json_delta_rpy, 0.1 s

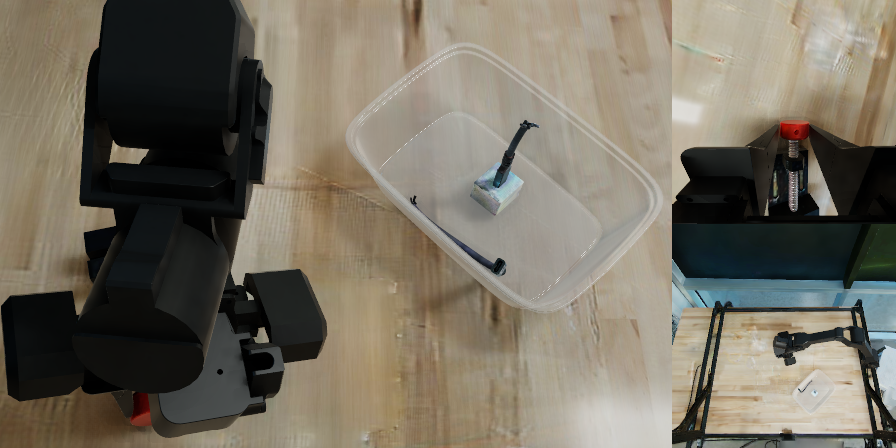R 487 -75 30, 34 -22 -91, 25 -91 32, 33. Camera 637 38 556, -47 1 -88, -1 100 1

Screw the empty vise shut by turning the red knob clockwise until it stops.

{"arm": {"position": {"x": 0.1, "y": 0.3, "z": 0.0}, "rotation": {"roll": -1.0, "pitch": -0.2, "yaw": 0.2}, "grip": 0.53}}
